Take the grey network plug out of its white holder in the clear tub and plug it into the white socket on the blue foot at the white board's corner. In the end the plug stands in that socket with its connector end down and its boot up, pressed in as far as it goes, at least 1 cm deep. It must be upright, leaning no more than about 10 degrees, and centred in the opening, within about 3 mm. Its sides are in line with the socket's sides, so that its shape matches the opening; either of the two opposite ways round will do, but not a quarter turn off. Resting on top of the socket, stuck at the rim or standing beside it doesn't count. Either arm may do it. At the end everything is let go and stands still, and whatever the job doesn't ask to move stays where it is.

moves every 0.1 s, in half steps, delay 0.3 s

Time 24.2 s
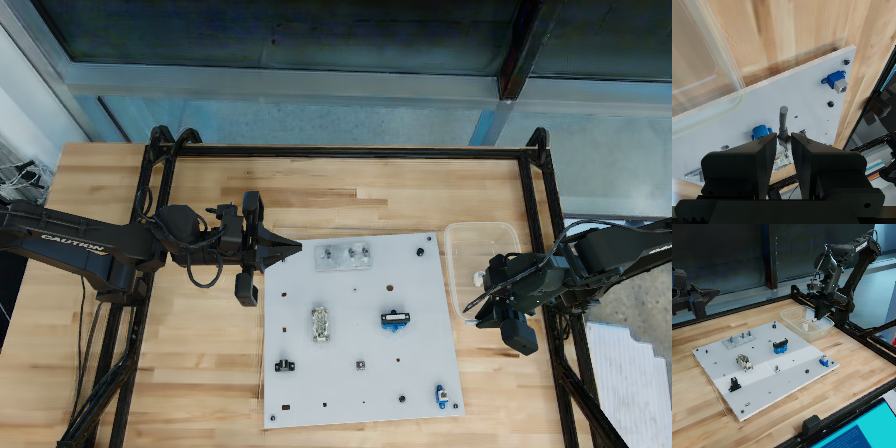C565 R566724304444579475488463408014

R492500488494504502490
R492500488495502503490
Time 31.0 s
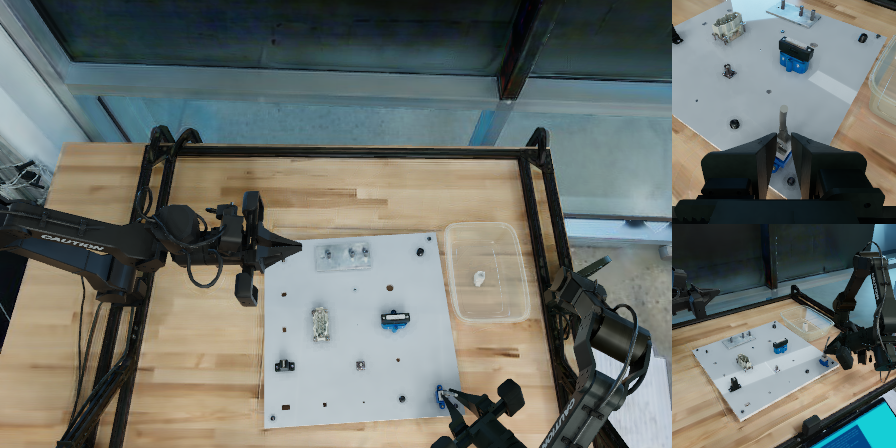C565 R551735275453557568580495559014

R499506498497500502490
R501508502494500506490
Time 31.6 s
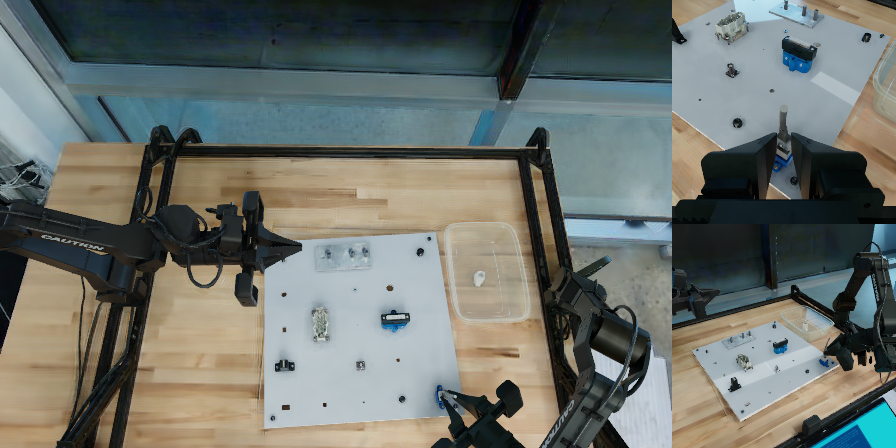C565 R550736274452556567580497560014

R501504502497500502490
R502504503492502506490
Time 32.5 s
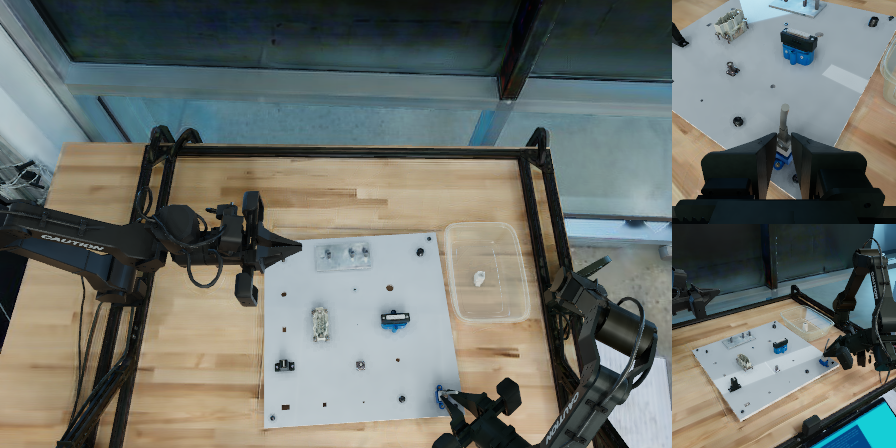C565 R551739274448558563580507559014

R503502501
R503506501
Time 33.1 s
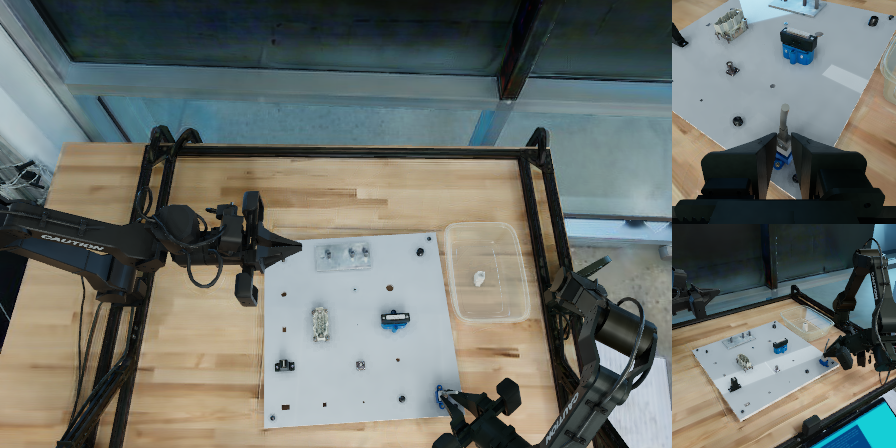C565 R551739275448558563580507559014

hold
hold
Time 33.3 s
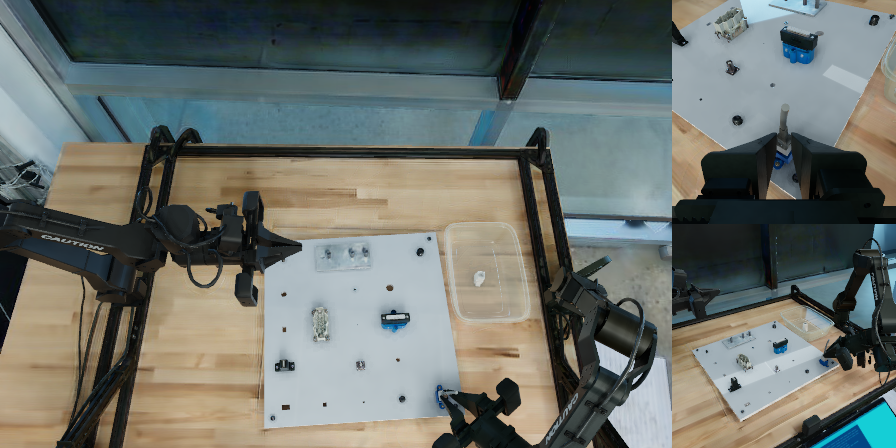C565 R551739275448557563580507560014

R501500502497500499518
R500496500497500499518
R504496499500500500514
R504494495
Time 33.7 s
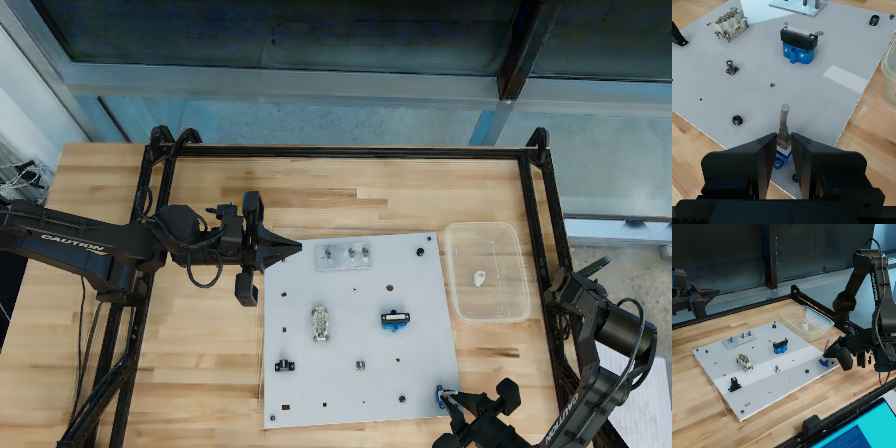C565 R551739275448557563580507560014

R508488490495500496500
R512484485489500491500
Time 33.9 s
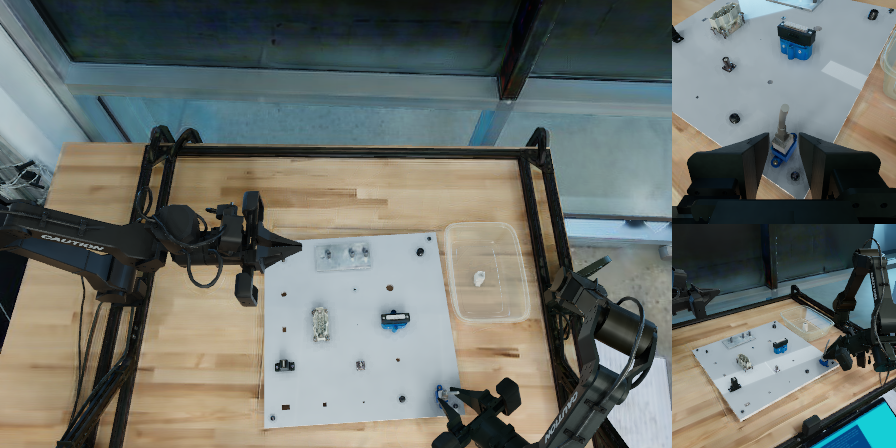C565 R551740275449559563581507559029

R519472478479500483500
R524460474473500477500
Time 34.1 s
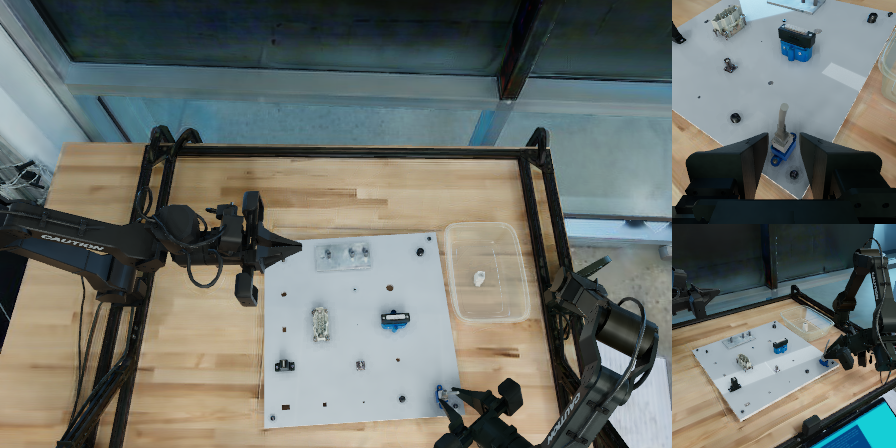C565 R552739274449559563580507559029

R525452476470500474500
R523450480472500476500
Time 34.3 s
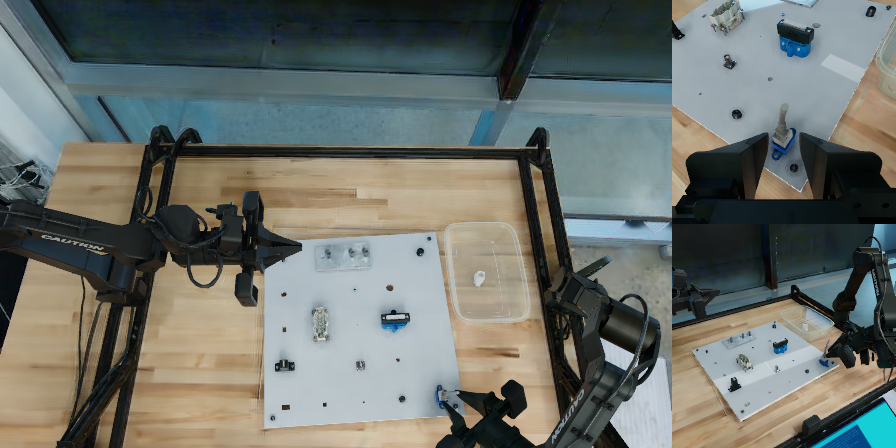C565 R553737272452564560581506558029

R520456484474498479500
R517460489478498481500
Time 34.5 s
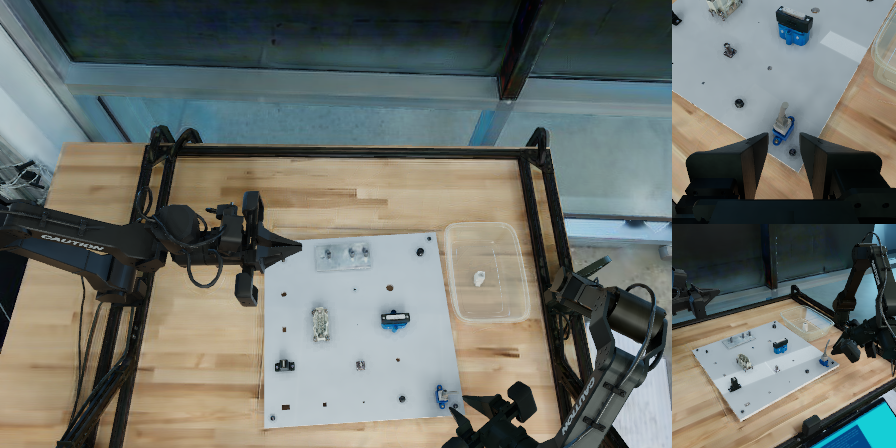C565 R556733270458574553582505558029

R512472492484500487500
R507478496490500492500
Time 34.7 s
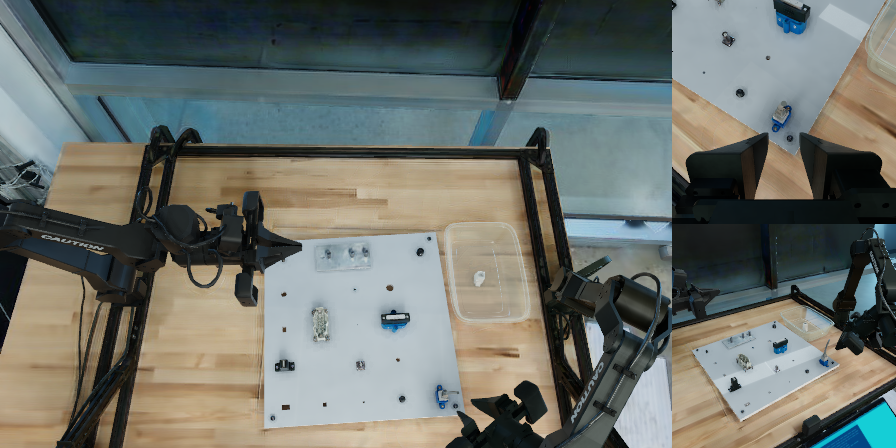C565 R558728268464582545582504557029

R504490499
hold
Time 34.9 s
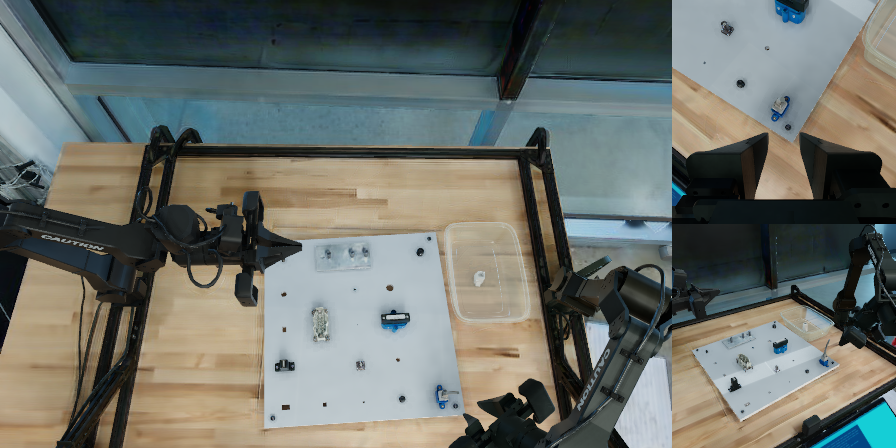C565 R559725266469587539582503557029

hold
hold
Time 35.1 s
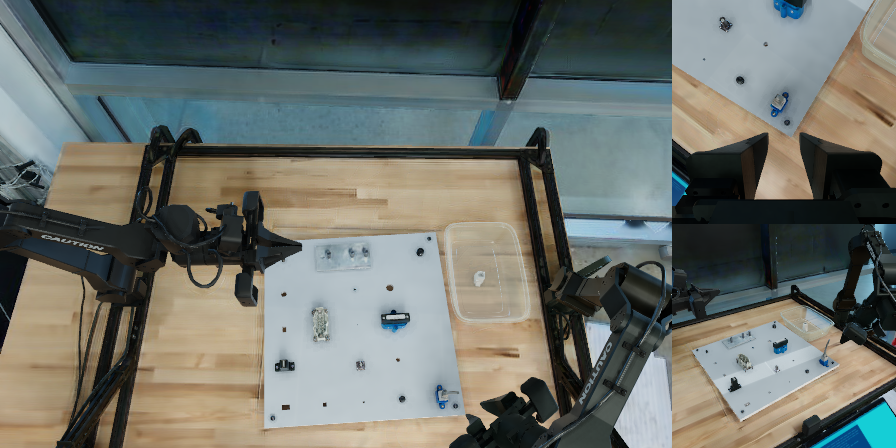C565 R560723266471589537582503557029

hold
hold
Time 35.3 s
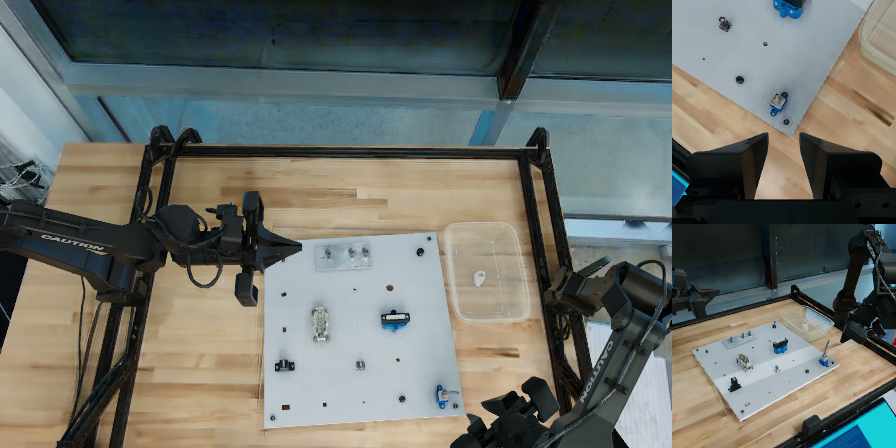C565 R560723266472589537582503557029

hold
hold
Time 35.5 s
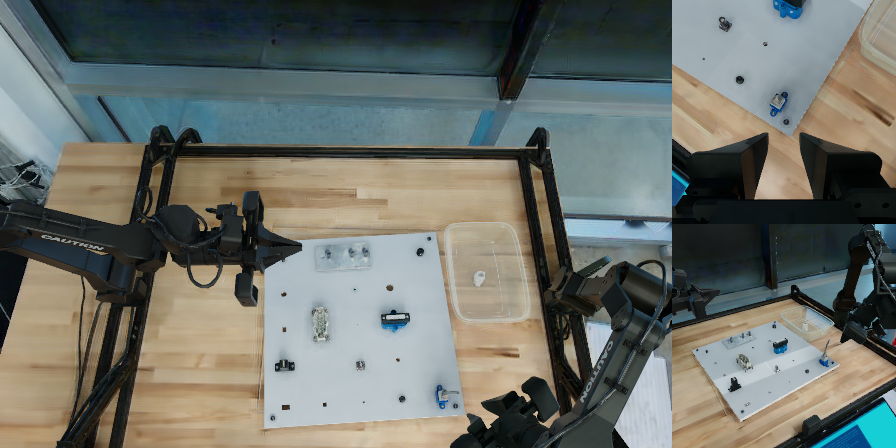C565 R560723266472589537582503557029

hold
hold
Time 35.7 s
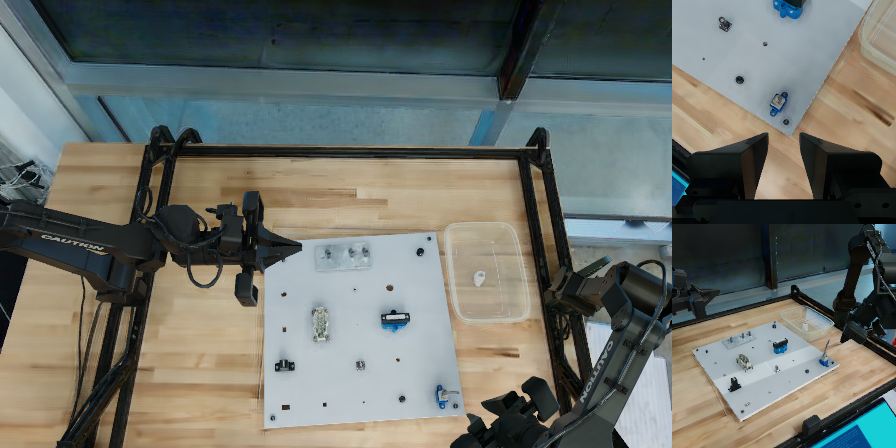C565 R560723266472589537582503557029

hold
hold
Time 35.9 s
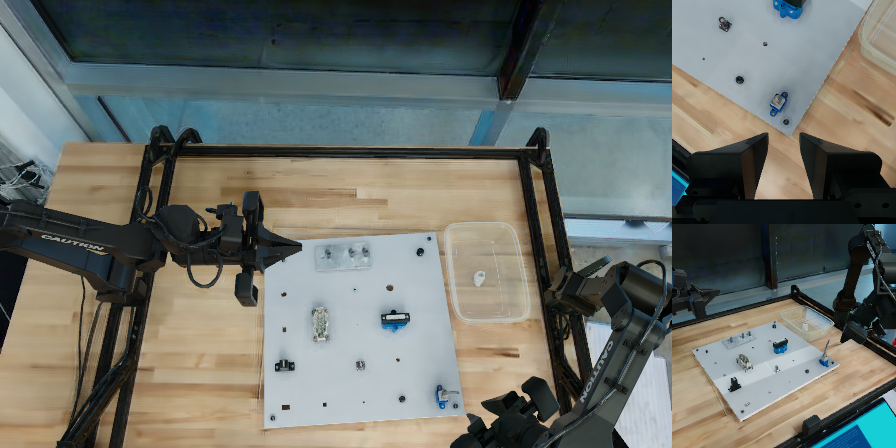C565 R560723266472589537582503557029

hold
hold
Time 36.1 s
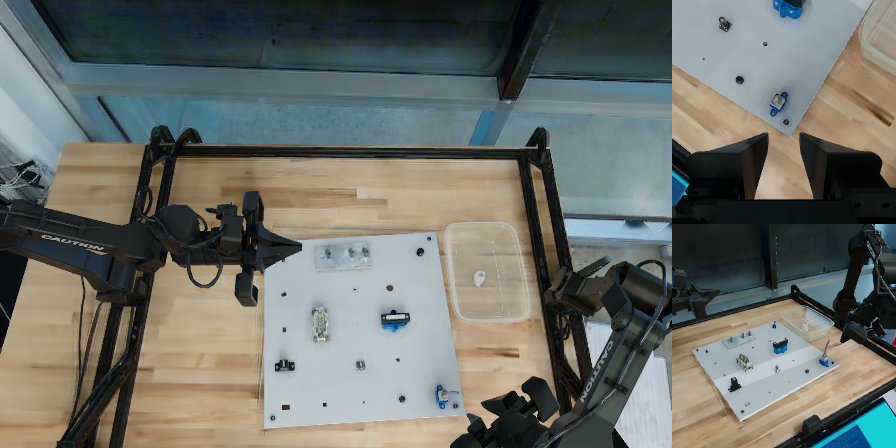C565 R560723266472589537582503557029

hold
hold
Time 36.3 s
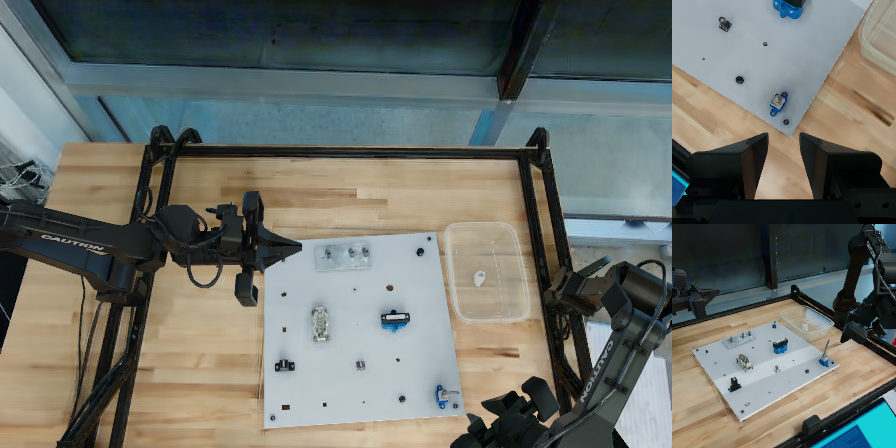C565 R560723266472589537582503557029

done
